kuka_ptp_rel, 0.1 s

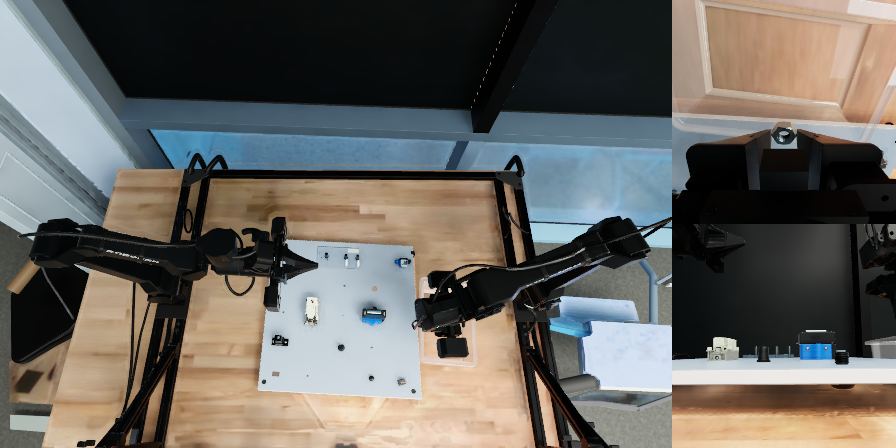R joints 19 81 55 -52 4 15, 260 76 95, 20 0 -98, -6 100 -1, 22. Camera 485 293 1079, 1 -42 -91, -100 -2 0

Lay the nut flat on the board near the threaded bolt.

PTP_REL {A1 0.61, A2 2.69, A3 2.80, A4 -0.09, A5 -0.48, A6 -1.85}
GRIP(6.4)
